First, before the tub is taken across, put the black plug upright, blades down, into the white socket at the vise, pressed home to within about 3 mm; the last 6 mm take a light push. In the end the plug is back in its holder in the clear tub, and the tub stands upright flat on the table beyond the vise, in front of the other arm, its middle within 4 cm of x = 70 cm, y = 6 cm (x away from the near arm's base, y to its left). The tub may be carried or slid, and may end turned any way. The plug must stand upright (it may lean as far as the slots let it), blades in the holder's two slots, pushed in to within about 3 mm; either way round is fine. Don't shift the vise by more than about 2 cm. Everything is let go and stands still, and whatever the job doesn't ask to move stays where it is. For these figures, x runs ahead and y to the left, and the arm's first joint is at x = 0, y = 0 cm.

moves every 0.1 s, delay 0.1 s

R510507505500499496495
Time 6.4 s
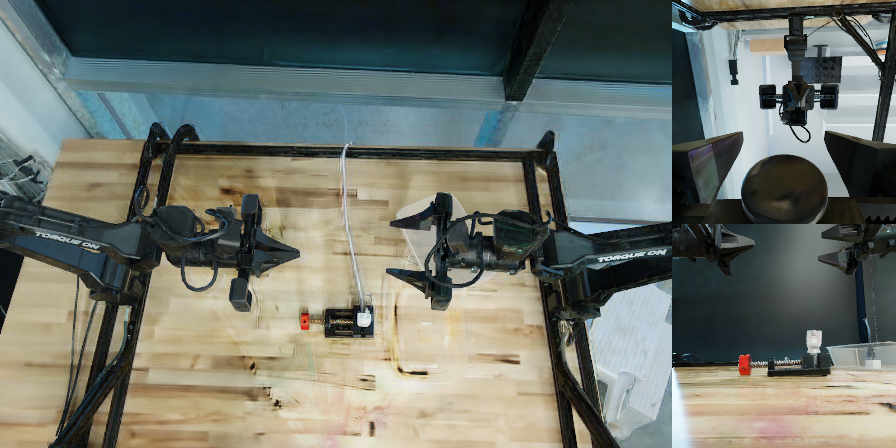C565 R526686329400506508492493401080

R520514510501497491495
R526520514501496488488
R528520514501496488491
R529521515501496488494
R519514509501497492500
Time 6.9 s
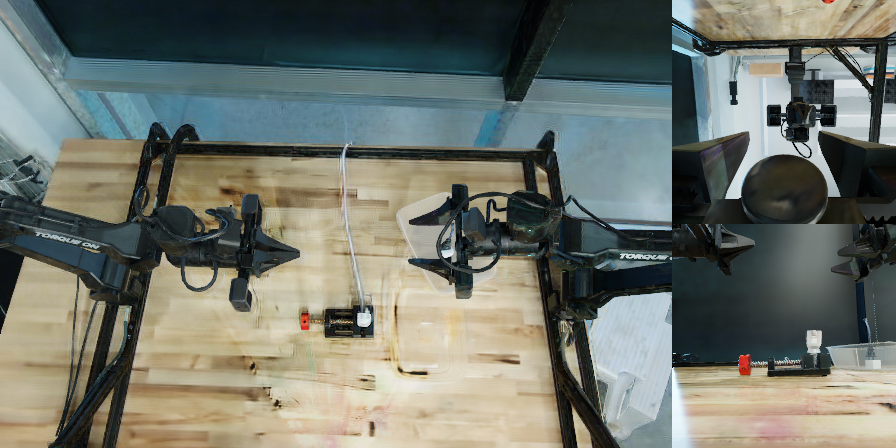C565 R538693335402521503496494400068

R518514509501497492491
R523517512501497490491
R529520516501496487495
R519513508500497492500
R519512509500497492491
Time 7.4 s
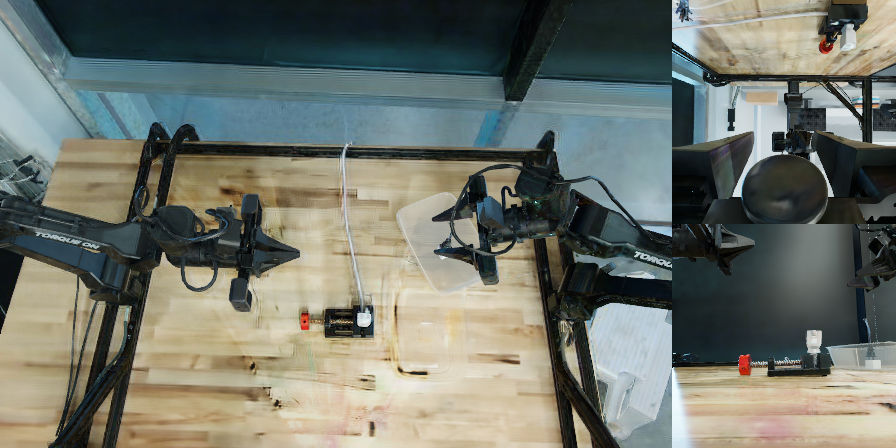C565 R550700340407537497501496400059

R523517512500497490491
R529519516501496488494
R519513508500497492500
R519512509501497492491
R523517512501496490491
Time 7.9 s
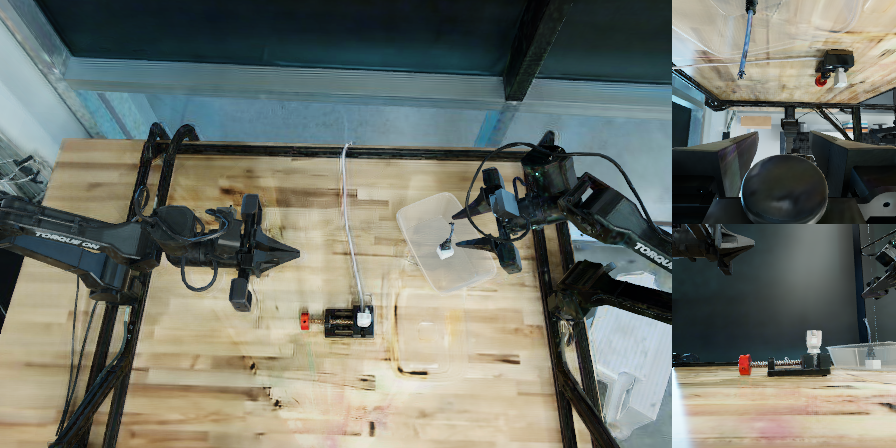C565 R561706346414550494505495400048

R529519516501496489494
R519513509500497492500
R515516509501497492495
R517524511500497490495
R521527513501496488500
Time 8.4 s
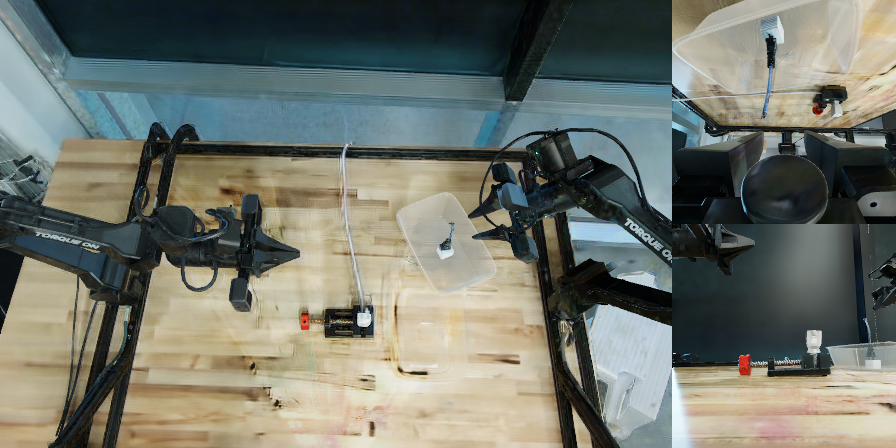C565 R572714352423563489510494401038

R511529509501497489500
R501528505501497491500
R498526503500498492500
R498520502500498493500
R499512500500499496500
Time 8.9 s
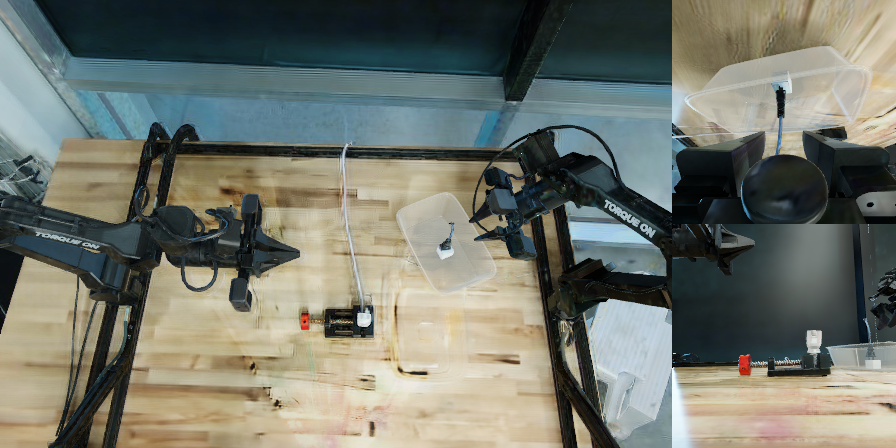C565 R576727355435575486514494401036

R497509499
R496510499
R495510499
R496508499
R497506498
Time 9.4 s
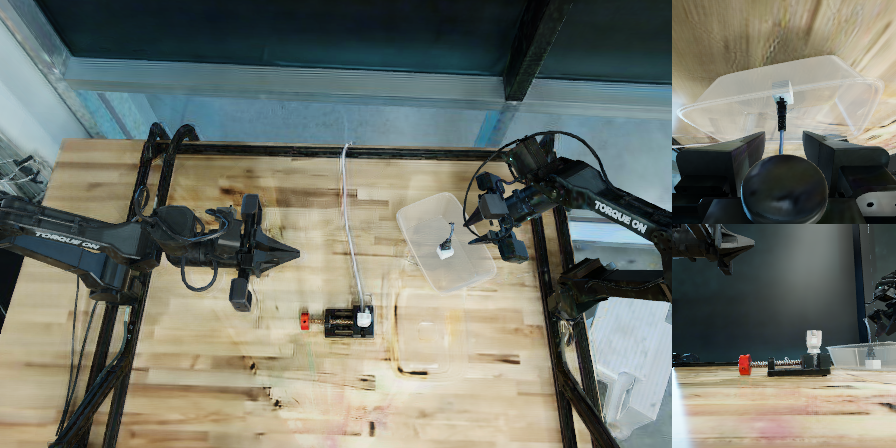C565 R574731355437576486515494401036

R497506499
R497506499
R497506499
R498505499
R499503499
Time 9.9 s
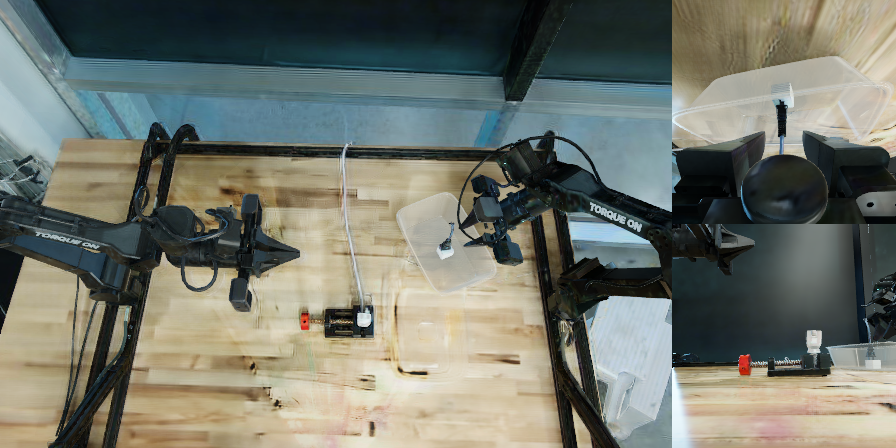C565 R572734355437576486515494401036

hold
hold
hold
R494509500
R488516499501500500500
R486517498501500500495
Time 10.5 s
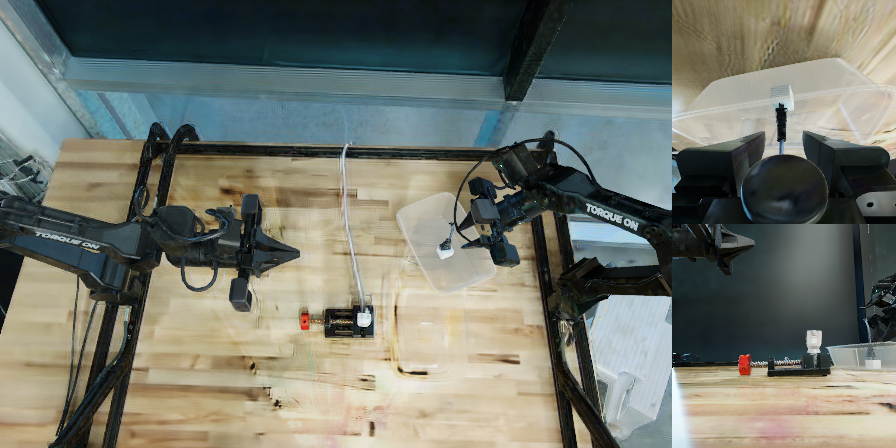C565 R571736355437577486515494401036

R488514499501499500495
R490513499500499500490
R490512498500500500492
R494508498500500500471
R499503499500500500475
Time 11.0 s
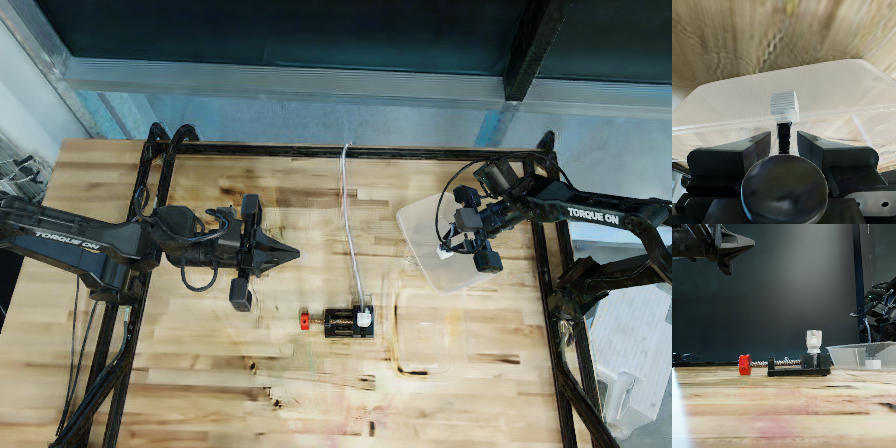C565 R565743354437577486515495401019

R501500500500500500487
R500500500500500500489
R500500500500500500489
R500500500500500500489
R500494499
R500486500
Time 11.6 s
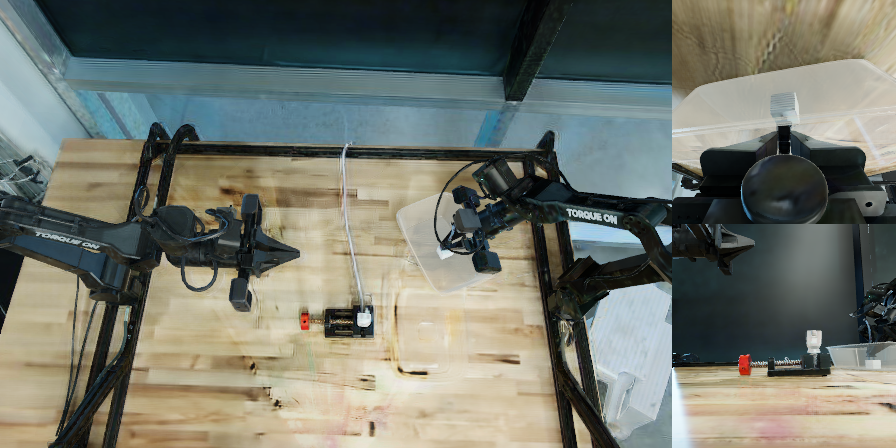C565 R565743354437577486515495401012

R498479499
R496477497
R490469491500502500490
R486463486500504500490
R480469482499504500490
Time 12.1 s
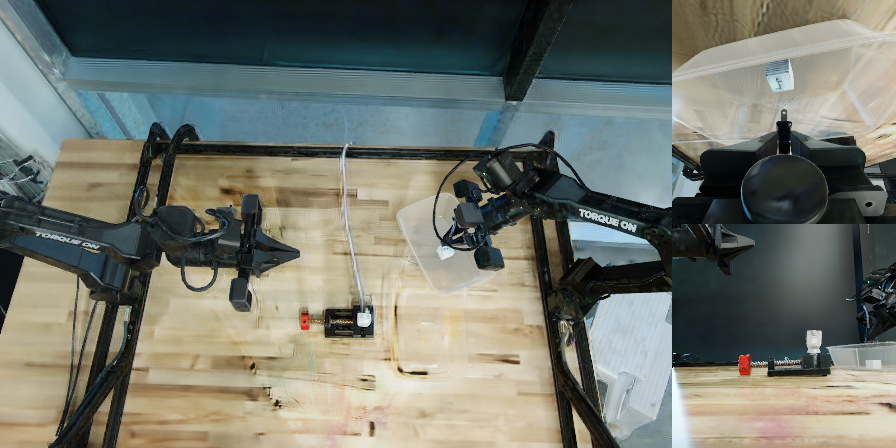C565 R562731352437577487514495401012

R477479479499504500490
R480487480
R478492479500503501490
R475497477
R473498474500503500490
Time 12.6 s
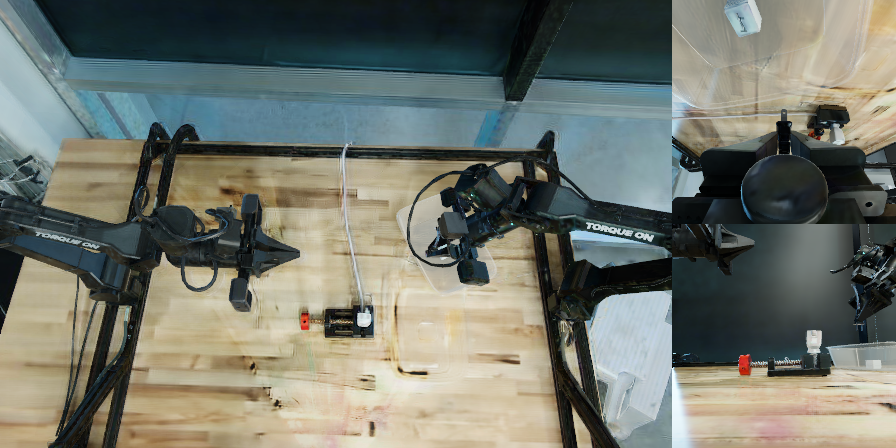C565 R552724341437577490509494401012

R484499485
R484499485500502501490
R478499480499503501490
R472498473
R483498485
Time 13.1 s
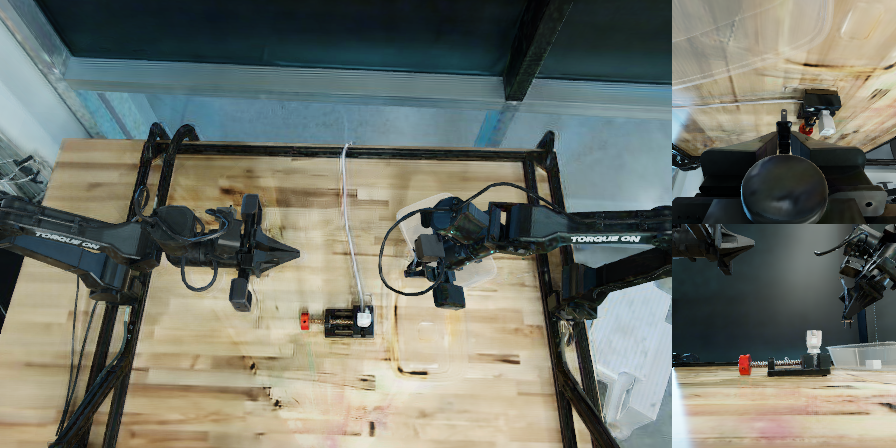C565 R541724331437577492505494400012

R484499485500502500490
R478499479500503500490
R474499474500503500490
R483499485
R486499488500502500490
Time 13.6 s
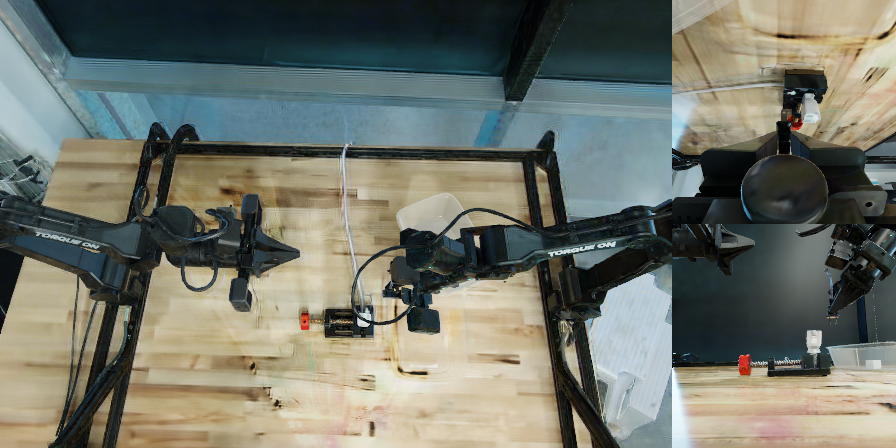C565 R531724321437577495501494400012

R485499487
R485499485499502501490
R488500488
R490499491
R493501494
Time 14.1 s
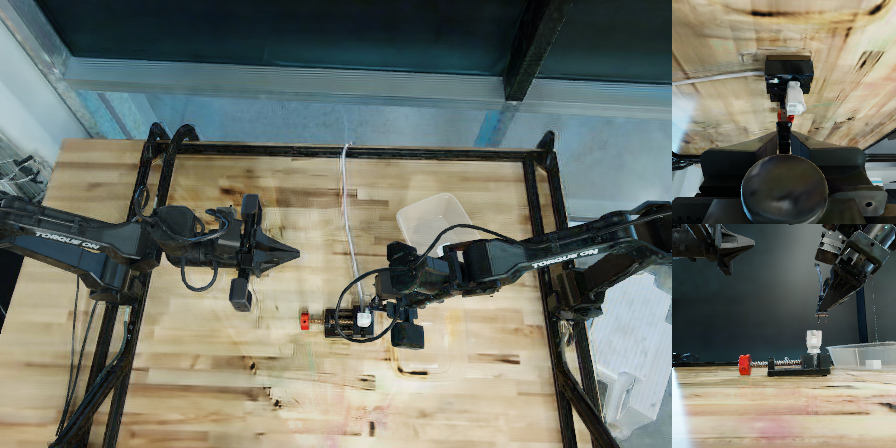C565 R524724315437577496499494400012

R494502496
R495504496
R496503496500501500490
R496503497
R496502497
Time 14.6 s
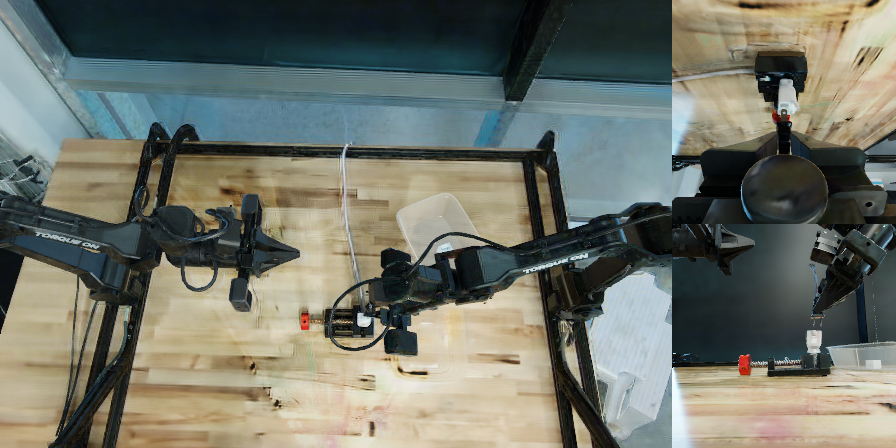C565 R522726313437578496499494400012

R496502497
R497501498
hold
hold
hold
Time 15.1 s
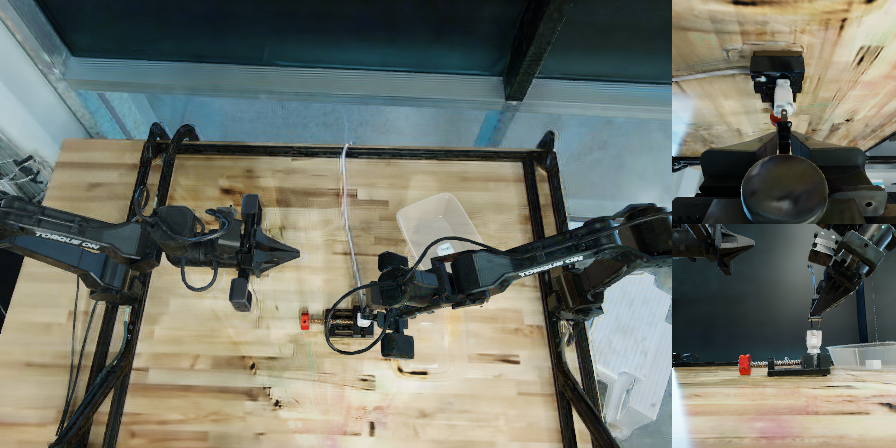C565 R521727312437578496498494400012

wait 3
R499501500500501501490
R498502501500501503490
R499505501
R499507500
R500508500
R500507500
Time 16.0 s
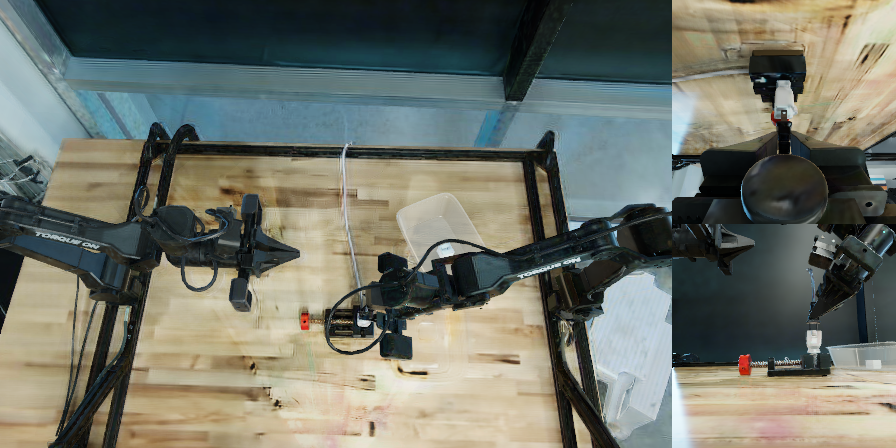C565 R520729312435576497497494400012

R500506500
R500505500
R500506500
R500507500
R500505500
